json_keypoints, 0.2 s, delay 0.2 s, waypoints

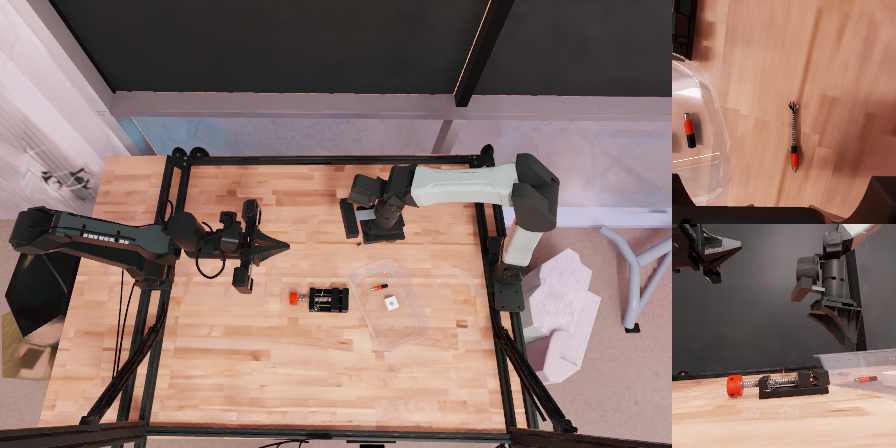R 298 -88 91, 13 4 -99, 19 -98 -1, 46. Camera 443 323 1084, 0 -40 -92, -100 -1 1
{"arm": {"points": [282.1, -92.8, 209.7, 291.6, -55.8, 91.2, 304.2, -120.8, 90.5]}}

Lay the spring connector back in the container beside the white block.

{"arm": {"points": [273.7, -109.0, 202.6, 287.9, -70.7, 85.0, 303.3, -135.1, 84.5]}}
